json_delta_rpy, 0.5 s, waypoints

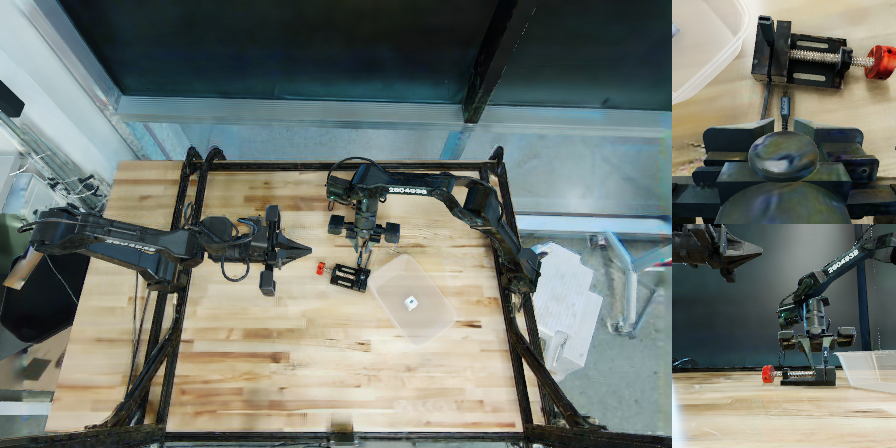R 409 -85 35, 5 46 -88, 99 -17 -3, 19. Camera 478 295 1040, 0 -41 -91, -100 0 0

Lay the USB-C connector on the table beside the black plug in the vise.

{"arm": {"position": {"x": -7.5, "y": -21.5, "z": 25.3}, "rotation": {"roll": -0.5, "pitch": -0.4, "yaw": 0.9}, "grip": 0.25}}
